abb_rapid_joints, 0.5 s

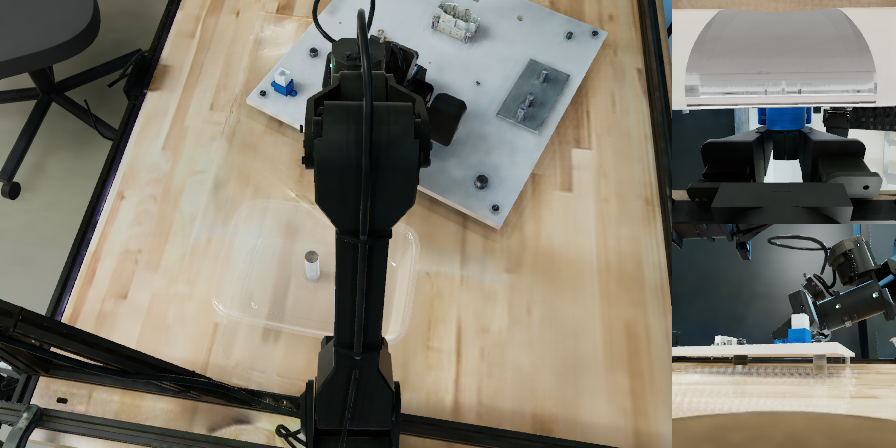R joints 8 116 42 54 28 10, 474 -16 65, 89 -35 -31, 37 93 1, 18. Camera -115 2 709, 47 7 -88, 15 -99 1
MoveAbsJ [7.9,115.6,41.9,53.6,27.9,10.3], vmax, fine, tool0;
g_MoveTo 17.8;

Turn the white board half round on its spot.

MoveAbsJ [-6.3,112.5,37.3,59.3,-5.4,-2.5], vmax, fine, tool0;
g_MoveTo 0.0;
